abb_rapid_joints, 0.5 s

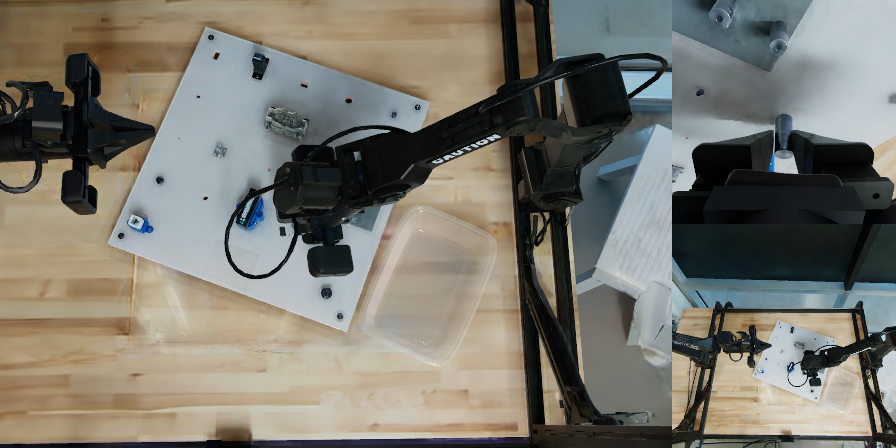R joints 8 95 49 -16 0 0, 366 49 55, 47 7 -88, -13 99 1, 16. Camera 327 327 1137, -1 -25 -97, -100 3 0
MoveAbsJ [7.6,94.6,49.3,-16.3,-0.1,0.4], vmax, fine, tool0;
g_MoveTo 15.6;

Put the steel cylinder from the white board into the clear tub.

MoveAbsJ [7.6,93.0,50.8,-19.1,-0.1,0.4], vmax, fine, tool0;
g_MoveTo 0.0;
